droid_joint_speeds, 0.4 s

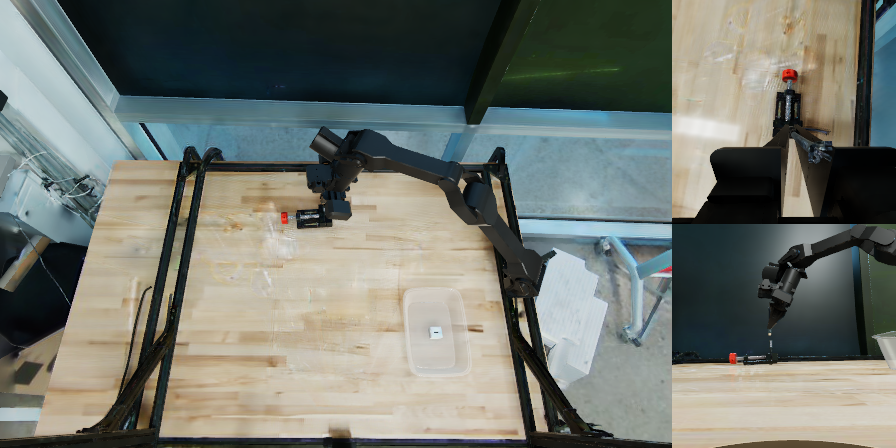R joints -26 137 130 -63 -13 -31, 509 -200 122, 41 5 -91, 13 -99 0, 5. Camera 476 306 1034, 0 -43 -90, -100 -1 0

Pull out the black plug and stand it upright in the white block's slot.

[0.00, 0.00, 0.03, -0.01, -0.01, 0.01, 1.00]
